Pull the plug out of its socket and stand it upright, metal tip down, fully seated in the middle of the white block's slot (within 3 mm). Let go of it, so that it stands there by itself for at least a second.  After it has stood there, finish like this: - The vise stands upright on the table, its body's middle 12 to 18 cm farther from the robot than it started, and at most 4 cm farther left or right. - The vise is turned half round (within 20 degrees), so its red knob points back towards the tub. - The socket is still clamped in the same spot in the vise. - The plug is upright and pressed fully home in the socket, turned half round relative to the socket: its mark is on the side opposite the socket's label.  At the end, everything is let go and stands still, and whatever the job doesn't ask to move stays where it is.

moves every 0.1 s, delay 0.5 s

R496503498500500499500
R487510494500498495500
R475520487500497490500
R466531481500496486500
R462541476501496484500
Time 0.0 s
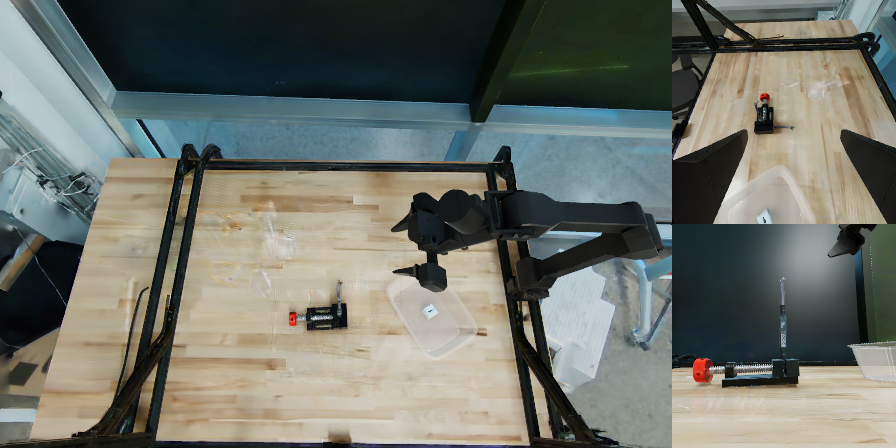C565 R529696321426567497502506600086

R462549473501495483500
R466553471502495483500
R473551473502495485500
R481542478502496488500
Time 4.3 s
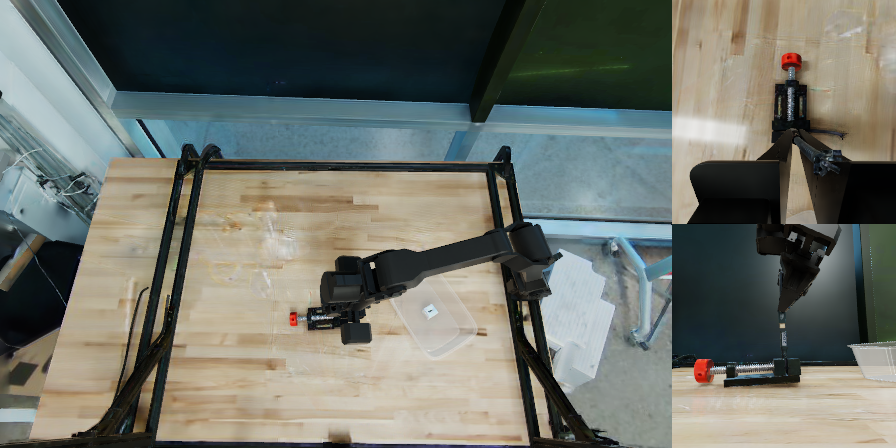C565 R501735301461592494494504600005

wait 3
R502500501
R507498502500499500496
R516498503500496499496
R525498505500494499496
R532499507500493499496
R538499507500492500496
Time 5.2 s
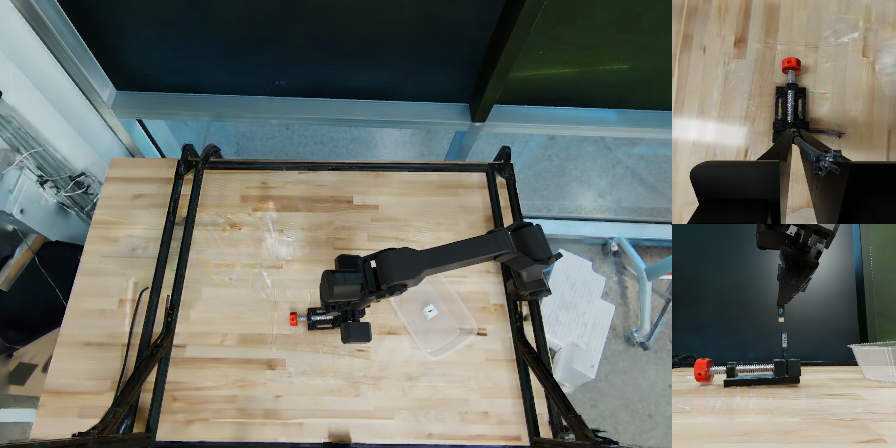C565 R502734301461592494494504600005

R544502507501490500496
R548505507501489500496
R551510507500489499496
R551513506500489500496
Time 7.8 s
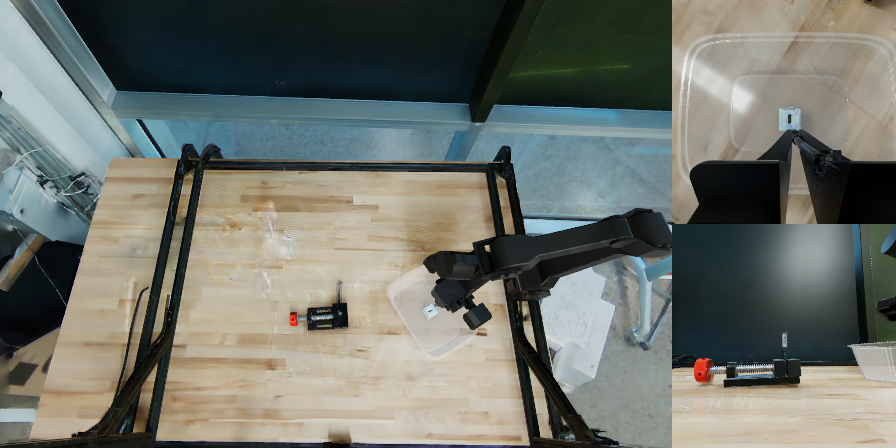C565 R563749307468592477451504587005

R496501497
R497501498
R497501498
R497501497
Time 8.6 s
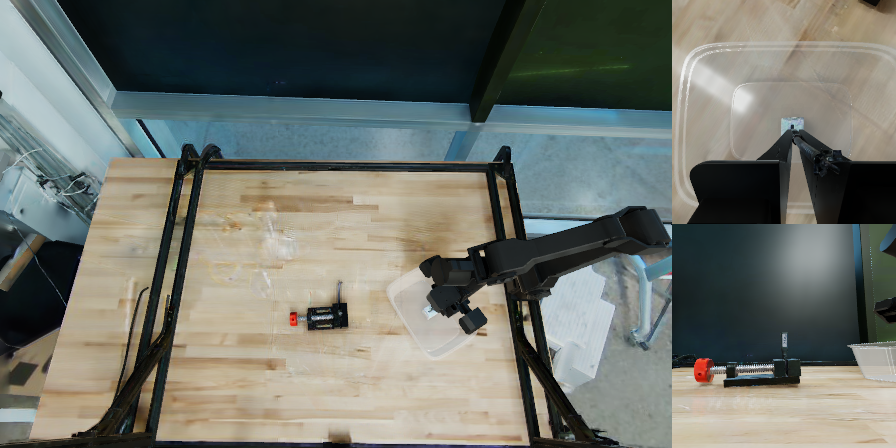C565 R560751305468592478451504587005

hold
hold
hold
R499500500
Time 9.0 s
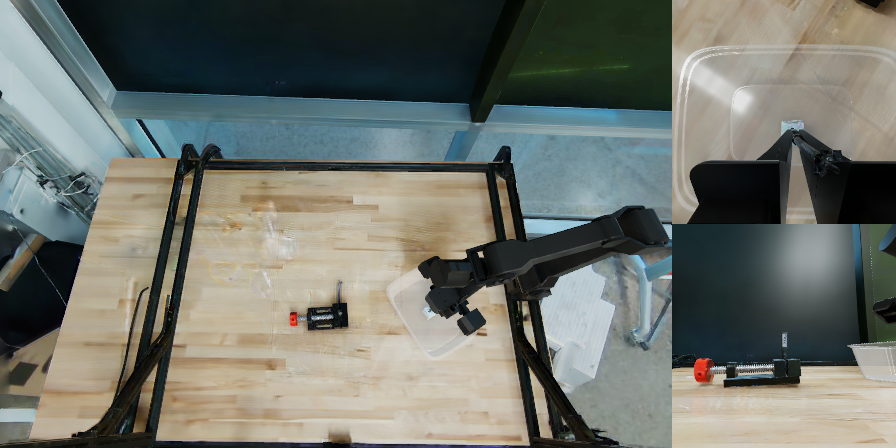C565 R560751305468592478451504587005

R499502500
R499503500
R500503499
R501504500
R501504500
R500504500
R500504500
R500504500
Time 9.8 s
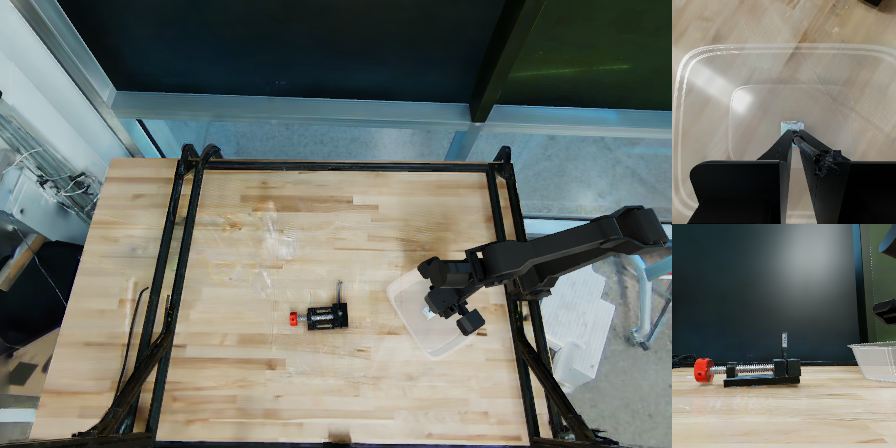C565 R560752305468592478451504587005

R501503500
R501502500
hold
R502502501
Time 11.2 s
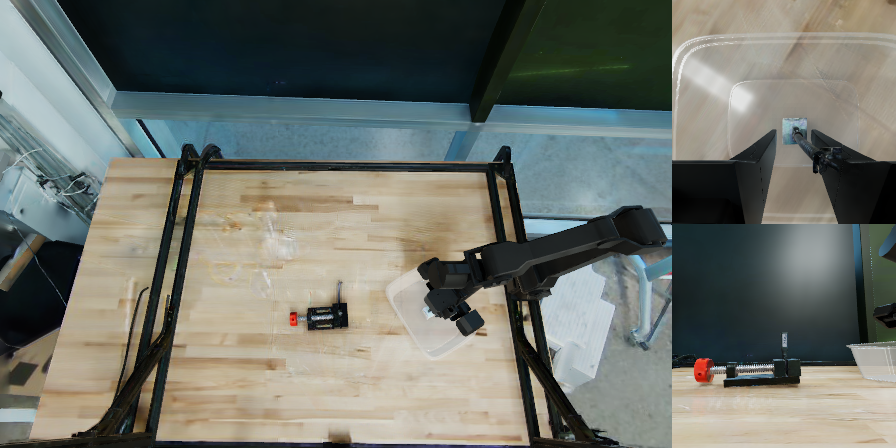C565 R560753305469592478451505587047

R499498500
hold
R498494500
R497480500
R498463500
R501454500
R503457500
R504470500
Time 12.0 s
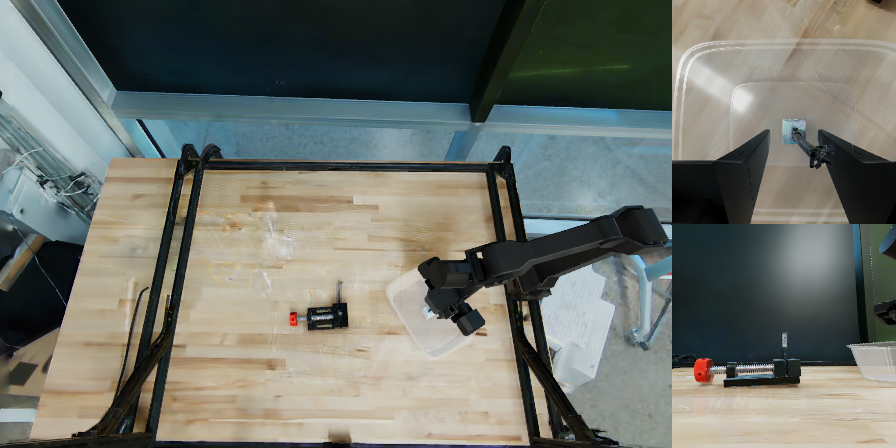C565 R560751305468592478451504587044

R503487500
R501498500
hold
hold
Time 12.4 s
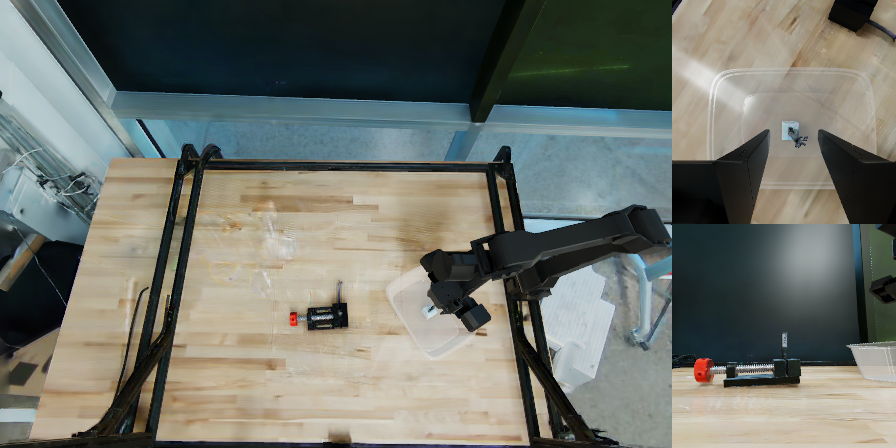C565 R559735305468592478451504587044

hold
R499500500
R493496499500501499500
R484492499500503499500
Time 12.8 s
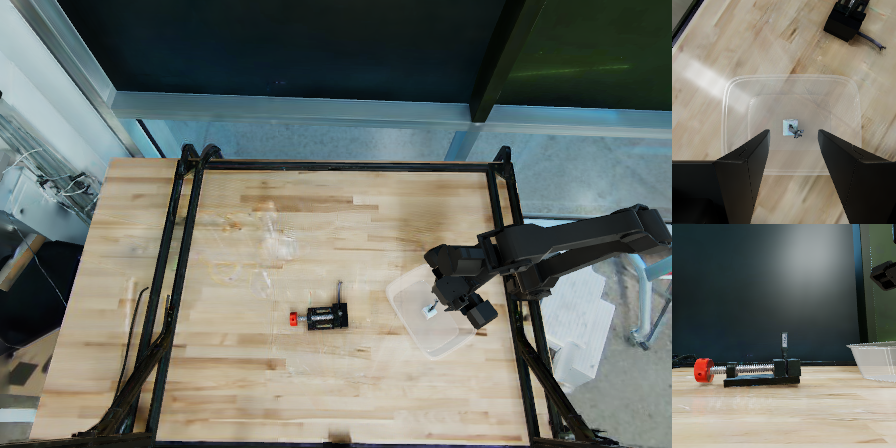C565 R560732305468592478451504587044

R475489499500505499500
R468488498500506498500
R461488498500507498500
R455489497500507498500
R450493497500508498500
R446497496500509497500
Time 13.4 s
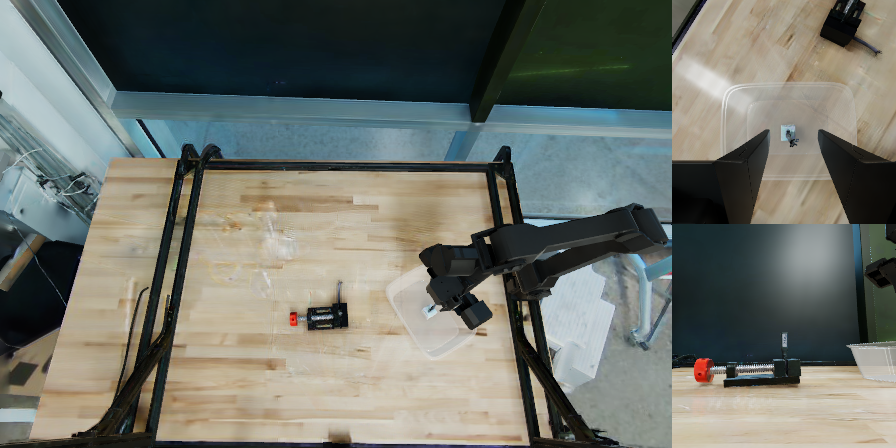C565 R554730304468592479454505589044

R444503496500509497500
R443508496501509498500
R443513496501509498500
R446518496501510498500
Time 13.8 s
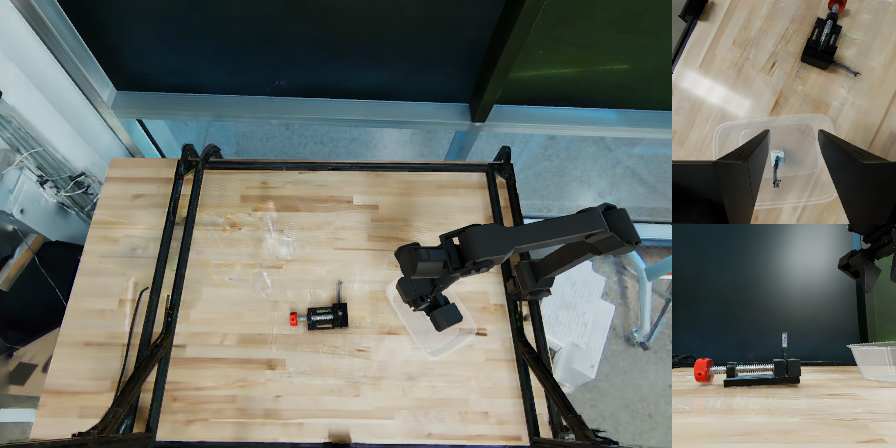C565 R536726303469593482463506593044

R450523496500509498500
R454527497500509498500
R459528498501508498500
R466527498501507498500
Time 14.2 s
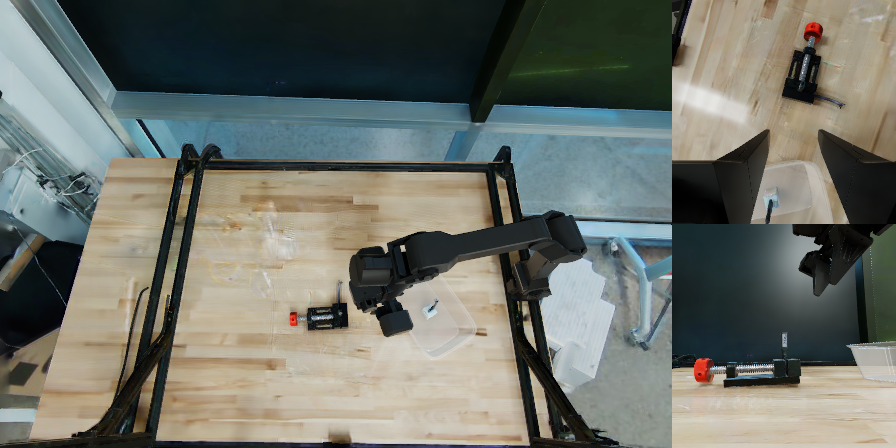C565 R516729302471595486474506596044

R472525498500506499500
R479522499500505499500
R485517499500504499500
R491511500
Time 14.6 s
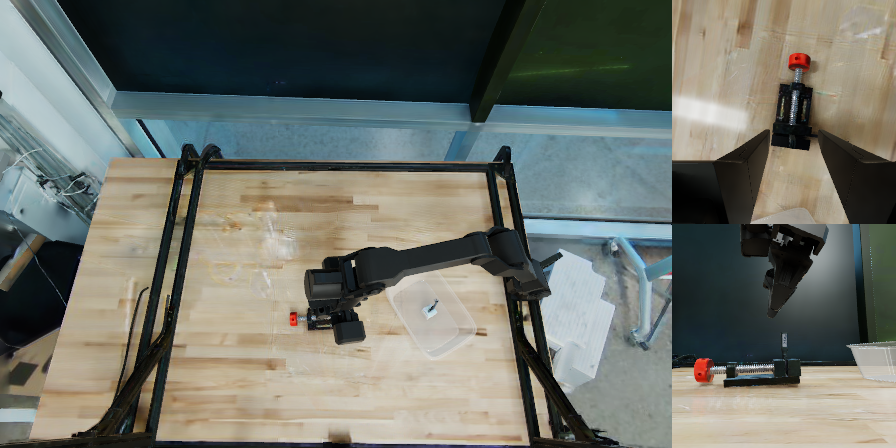C565 R495740301472596492488505599044

R496504500
hold
hold
hold
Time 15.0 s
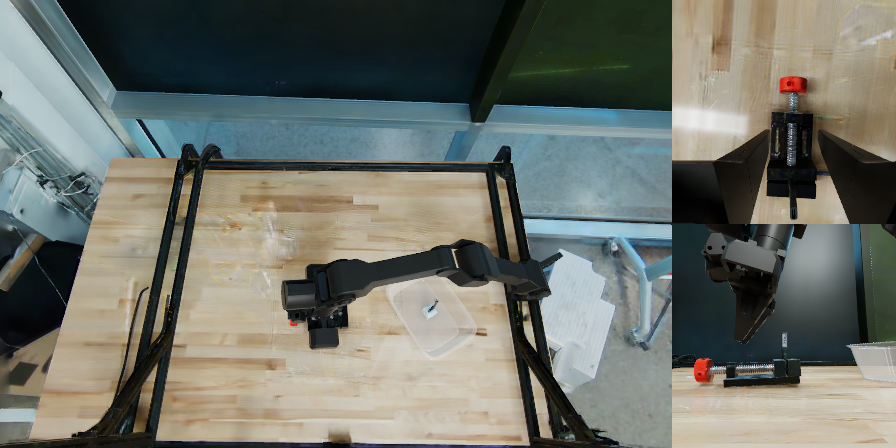C565 R486750301473596494495505600044

hold
hold
hold
hold
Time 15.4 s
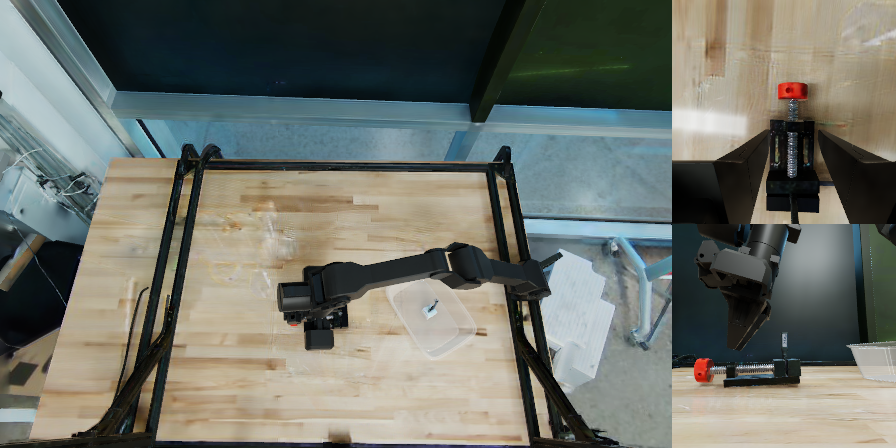C565 R485751300473596494496505600044

R499506499
R498512500
R498516500501501499500
R498512500
R498509500500500500495
R499507500500500500495
R500509499
R500509500
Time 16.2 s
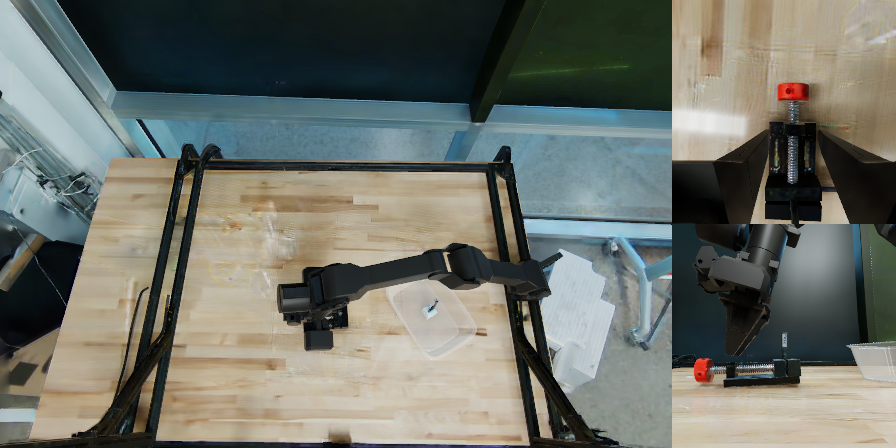C565 R484755301474596495496504600044

R500506500500500500462
R500502499500500500462
R500501500500500500477
R500500500500500500481
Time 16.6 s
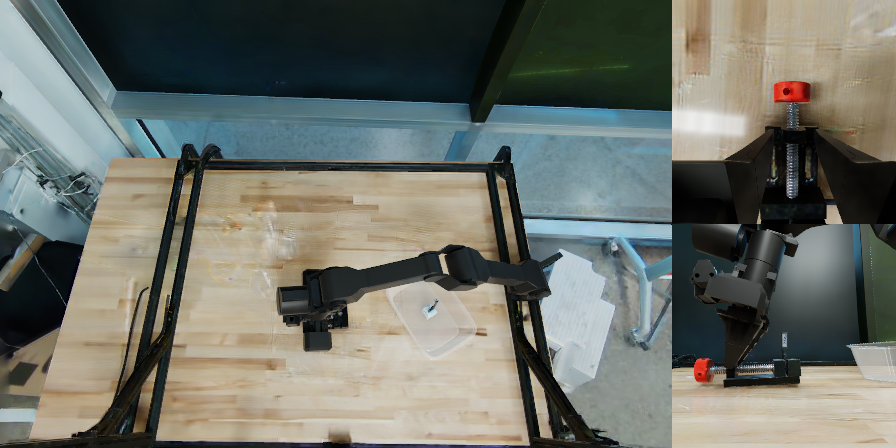C565 R484758301474597495497504600038

R500499500500500500481
R500500500500500500481
R502494500499505500490
R505489500499510500490
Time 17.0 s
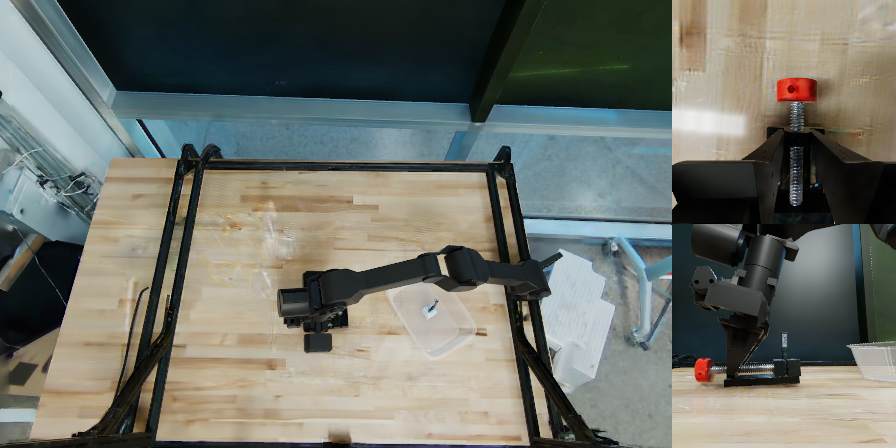C565 R484760300474597495496504600020

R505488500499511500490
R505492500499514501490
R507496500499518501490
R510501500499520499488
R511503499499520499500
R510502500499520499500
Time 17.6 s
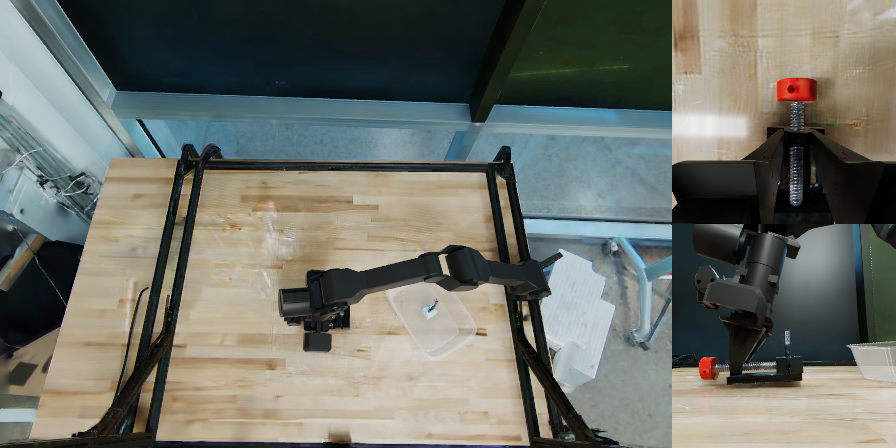C565 R486758301475597498507504600020

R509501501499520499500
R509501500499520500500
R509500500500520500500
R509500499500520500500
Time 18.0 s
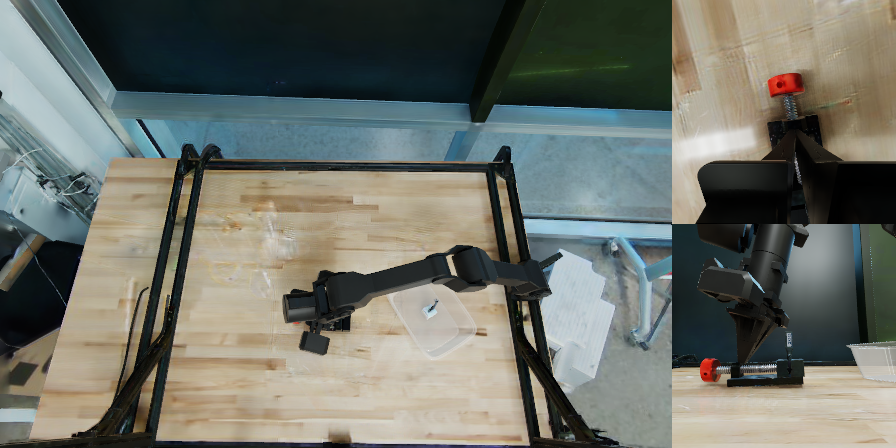C565 R488756301474597504532505595000

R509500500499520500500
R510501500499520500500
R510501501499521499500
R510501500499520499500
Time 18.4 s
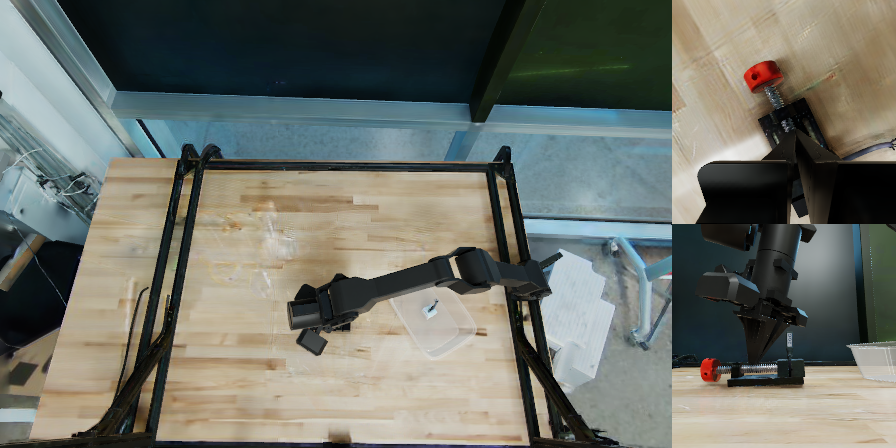C565 R491756301476596511557505582000

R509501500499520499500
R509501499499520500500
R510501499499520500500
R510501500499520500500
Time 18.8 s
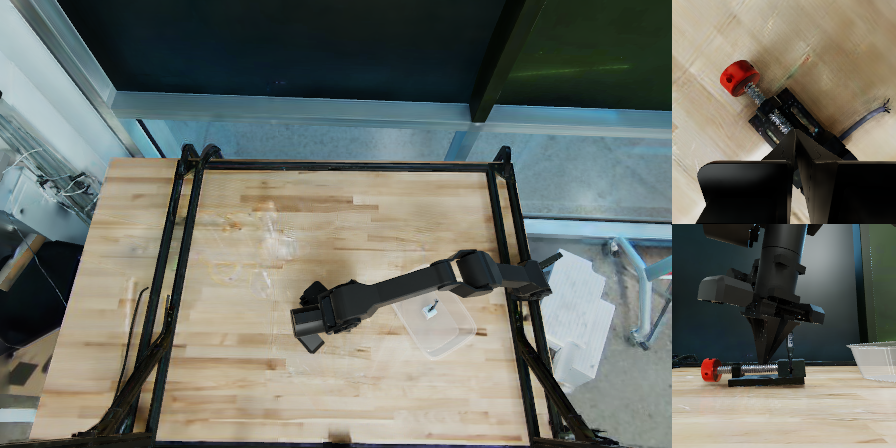C565 R495756301480596518578505562000

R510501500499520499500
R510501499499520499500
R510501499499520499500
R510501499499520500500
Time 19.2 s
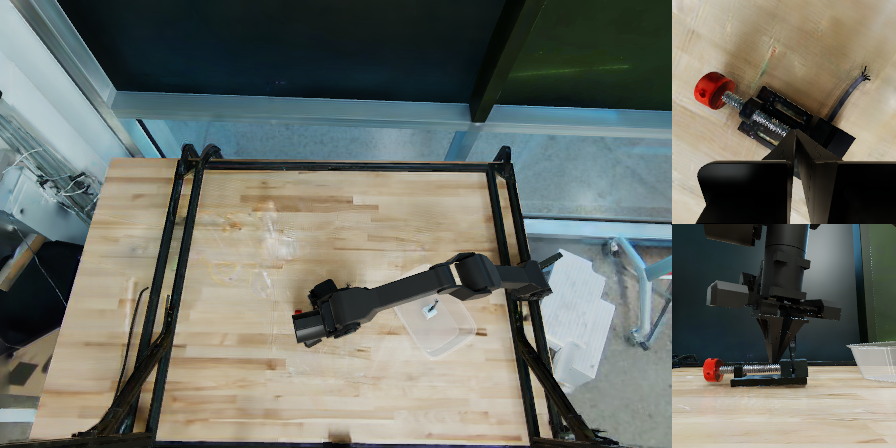C565 R498756301486597522592505538000

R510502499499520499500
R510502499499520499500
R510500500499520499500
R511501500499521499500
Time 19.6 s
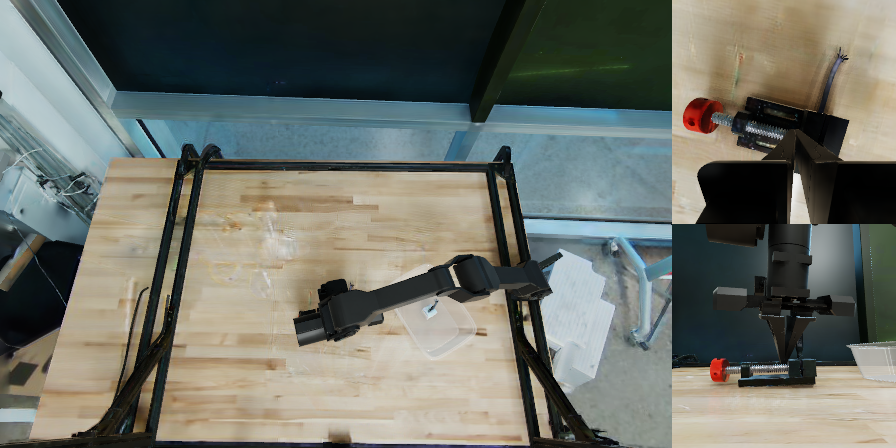C565 R502756302493597525599505511000

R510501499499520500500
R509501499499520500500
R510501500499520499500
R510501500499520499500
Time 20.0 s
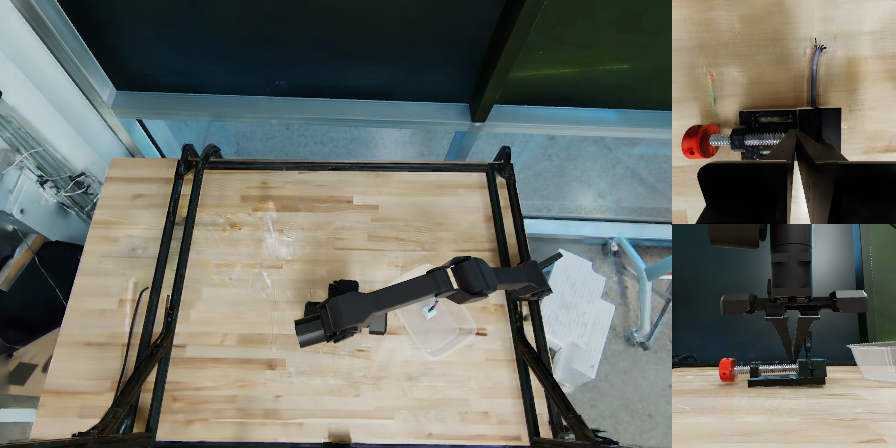C565 R505756302499597526599505486000

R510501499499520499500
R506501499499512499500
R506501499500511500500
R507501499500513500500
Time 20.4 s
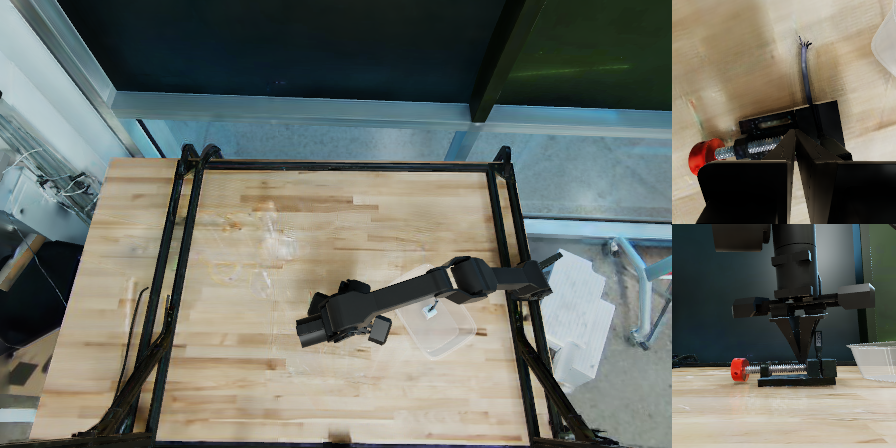C565 R509756302507597525590505456000

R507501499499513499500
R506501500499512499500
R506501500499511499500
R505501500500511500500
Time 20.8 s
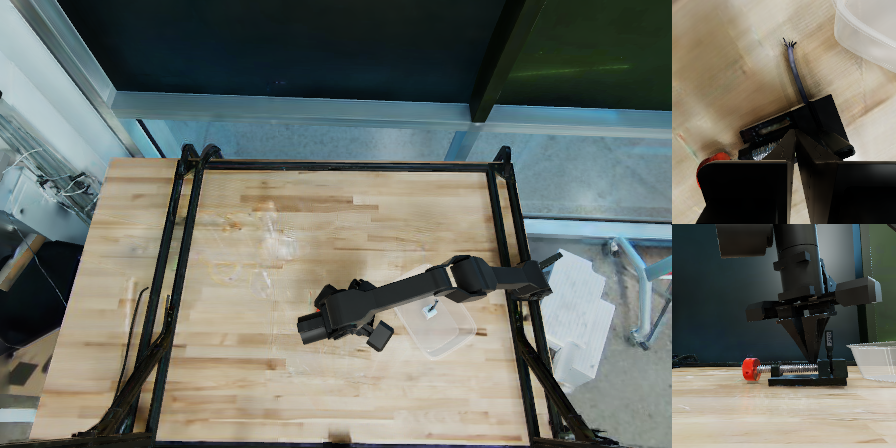C565 R512756302512597522579505439000

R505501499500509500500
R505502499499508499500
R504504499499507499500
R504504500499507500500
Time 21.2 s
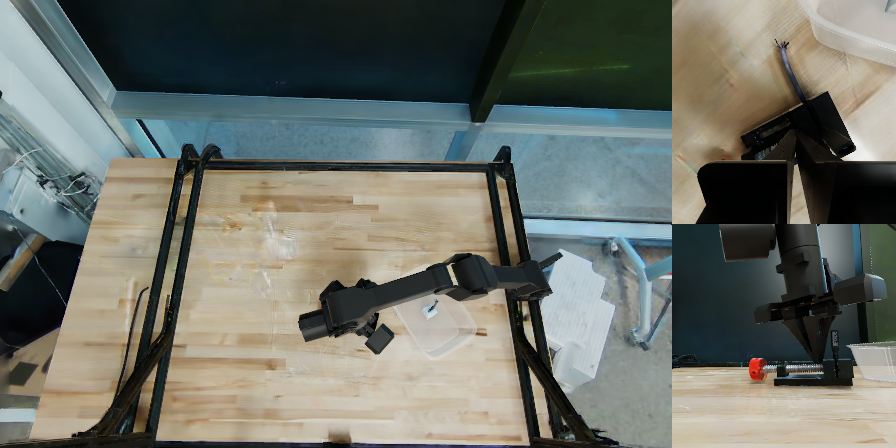C565 R514756302515597520566505425000

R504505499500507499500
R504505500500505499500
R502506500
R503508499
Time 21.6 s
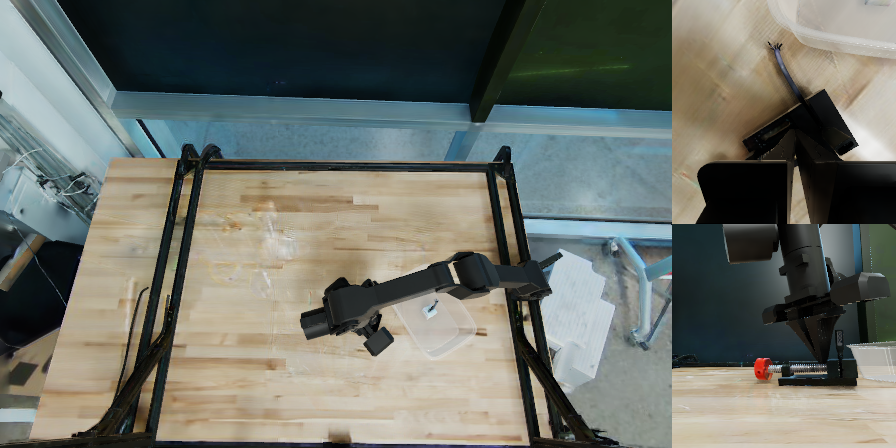C565 R515756302517597518557505418000

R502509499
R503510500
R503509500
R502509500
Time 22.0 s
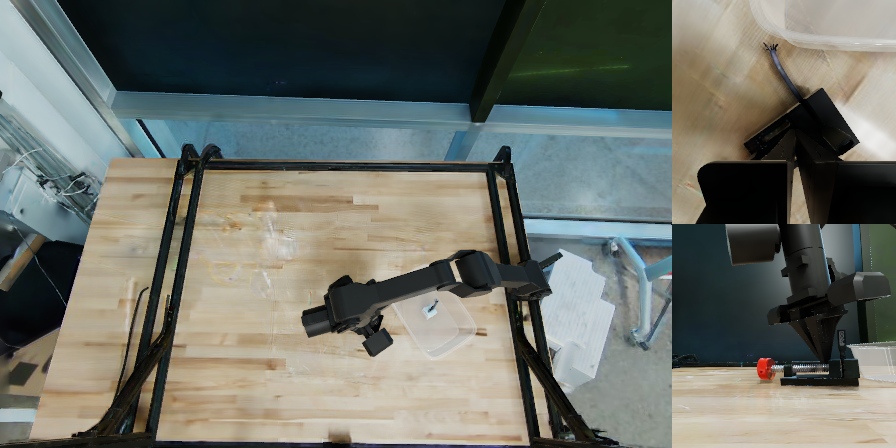C565 R516756303517597517551506414000

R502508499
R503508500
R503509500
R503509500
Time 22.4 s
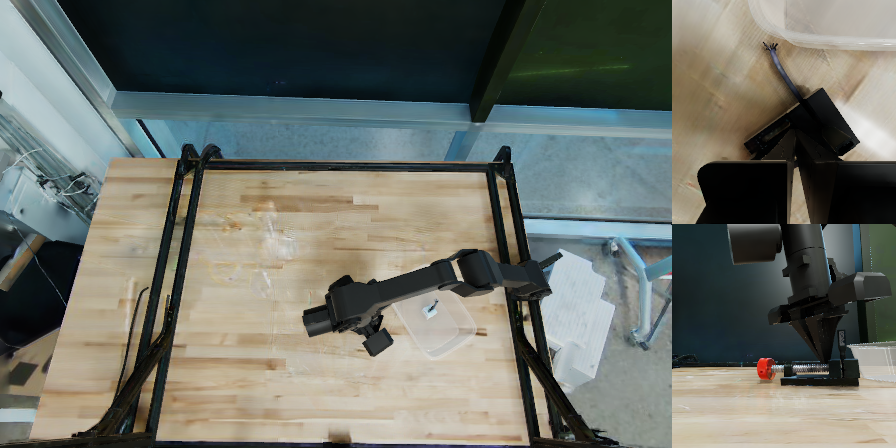C565 R516756303516597516551506414000

R503508500
R503508500
R503508499
R503508500
R502508499
R502508500
R502509500
R503509500
R500503500500499499514
R497498500499498500510
R494494499498498501509
R494492498498498502500
R492489499498498504500
R494491500499498503500
R494495501499498504515
R494498501498497505515
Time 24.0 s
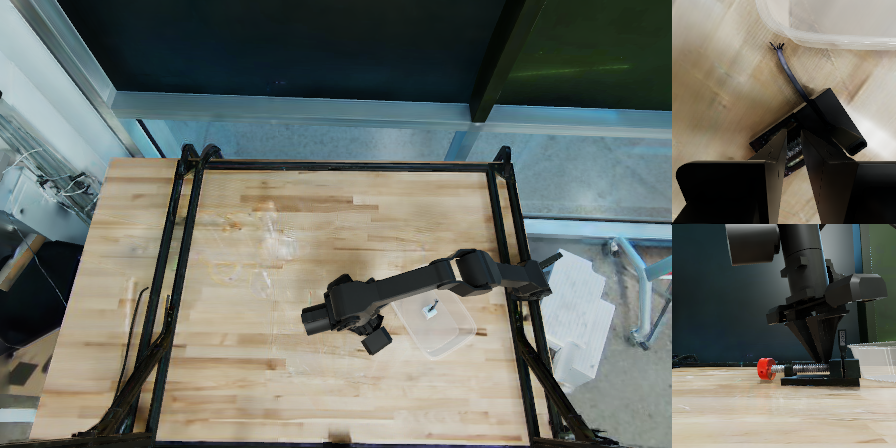C565 R515756303517597516552505415010

R493499501497497505506
R493498500497497504500
R494498501498497504500
R495498501499497504500
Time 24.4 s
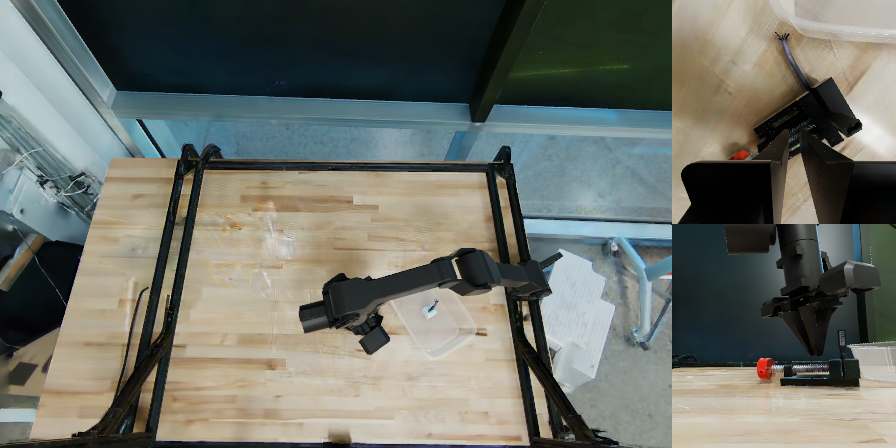C565 R513753302512598514554505416019

R496499500499498503500
R496500500499498503516
R496499500498498503516
R496499501498498503507
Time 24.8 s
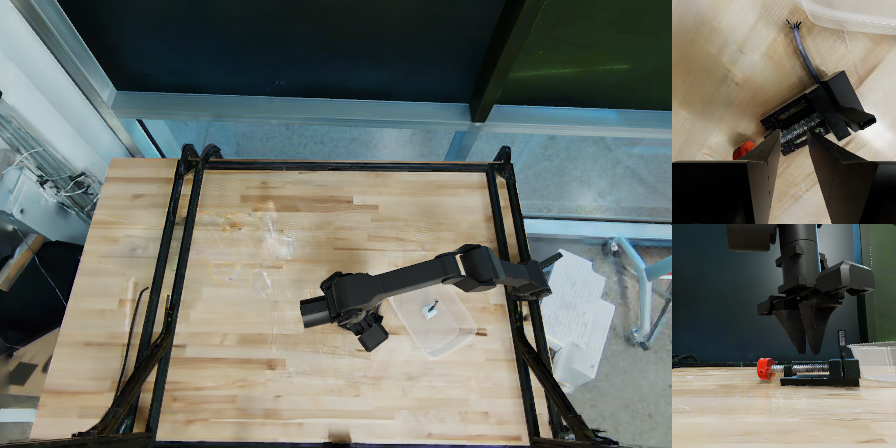C565 R510752303505599511557506418024

R496499501498498503500
R495499500498498503500
R495498500499498504500
R496498500499498504500
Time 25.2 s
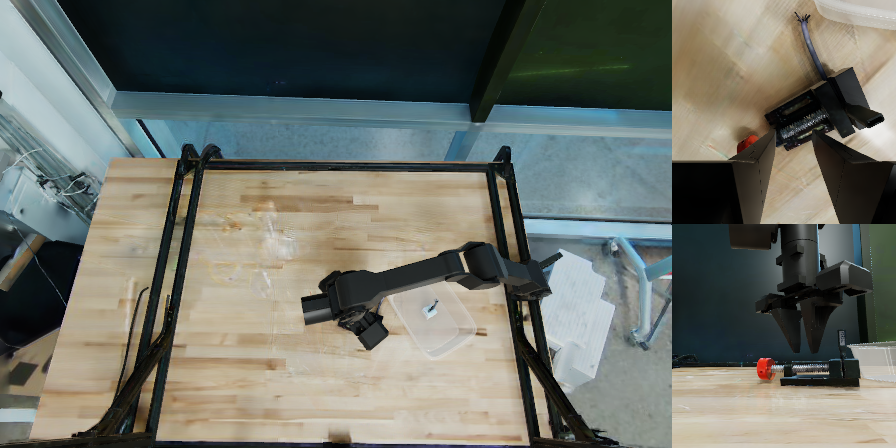C565 R508752303500600510559508420043

R496499501498498503500
R495499500498498503500
R496499501499498502500
R499499500502475501500
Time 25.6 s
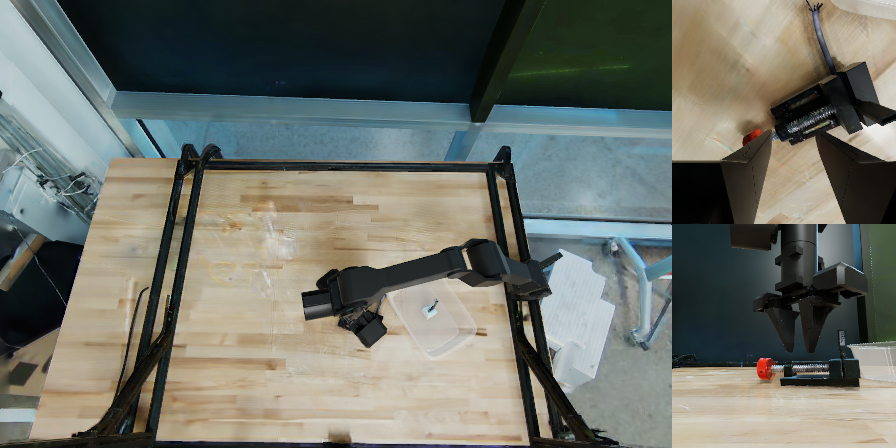C565 R506752304496600507561508421040

R500500500505453500500
R501501499506441499500
R500500500506442499500
R500500500506442499500
